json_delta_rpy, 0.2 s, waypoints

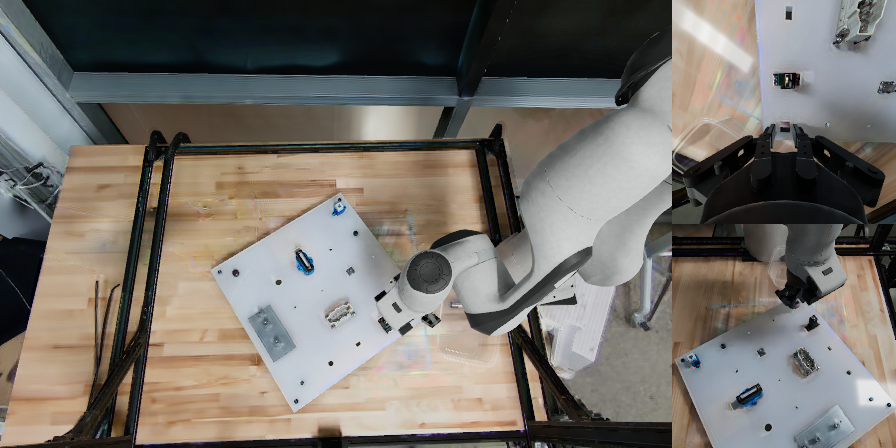R 265 89 62, -11 -7 -99, 56 -83 0, 28. Camera 468 318 1062, -3 -40 -92, -100 3 2

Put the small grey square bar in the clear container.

{"arm": {"position": {"x": 2.9, "y": -0.7, "z": -3.9}, "rotation": {"roll": 0.0, "pitch": -0.7, "yaw": -0.9}}}
